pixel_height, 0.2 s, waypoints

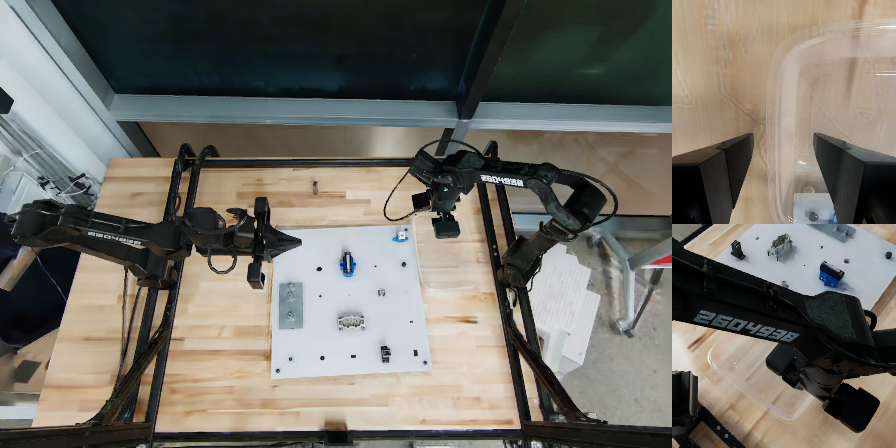R 282 965 479, 2 100 -1, 6 -2 -100, 45. Camera 1010, 0 90 43, 100 0 0

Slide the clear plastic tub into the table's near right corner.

R436218045500500500497
